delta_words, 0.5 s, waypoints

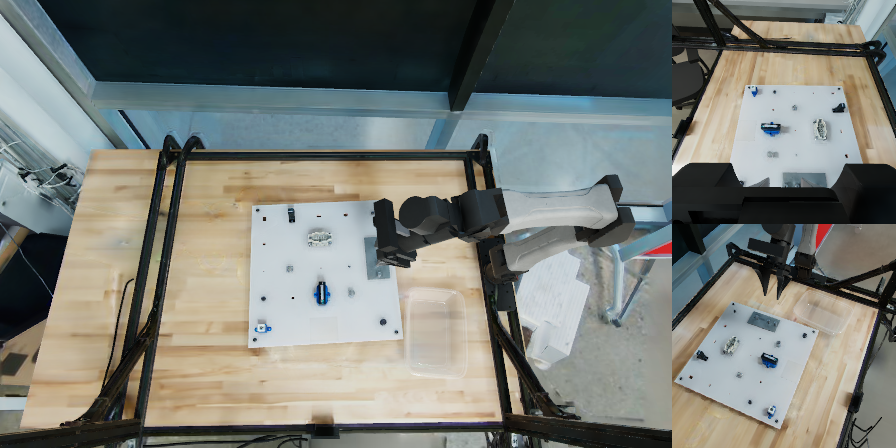R 113 825 277, -72 70 -4, -7 -1 100, 39. Camera 1052, 2 92 39, 100 -2 0

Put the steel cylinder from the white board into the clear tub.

R left 19 down 98 near 30 tipaway 1 ccw 3 tipright 13 open 3
